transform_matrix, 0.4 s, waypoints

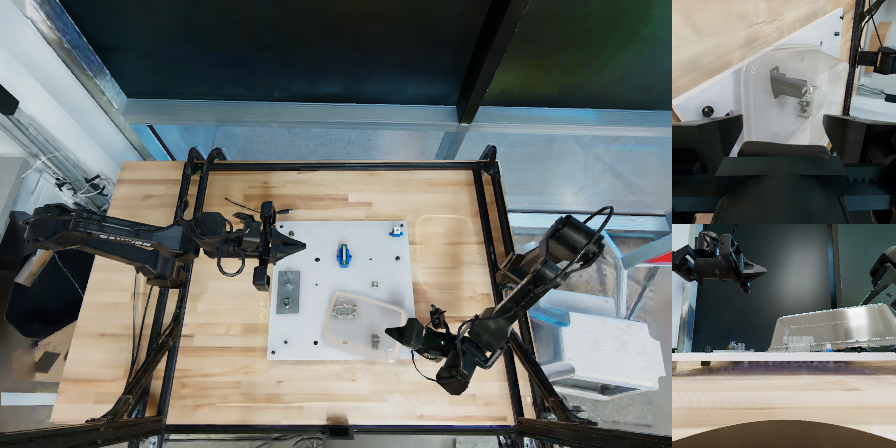R 320 154 74, 80 -26 -55, 53 -14 84, 80. Camera 464 279 1022, 0 -41 -91, -100 1 -1
matrix: 0.294 0.529 0.796 0.320 0.956 -0.143 -0.257 0.154 -0.022 0.837 -0.547 0.074; gripper: 0.080

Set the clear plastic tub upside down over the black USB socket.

matrix: 0.292 0.528 0.798 0.313 0.956 -0.146 -0.254 0.156 -0.018 0.837 -0.547 0.077
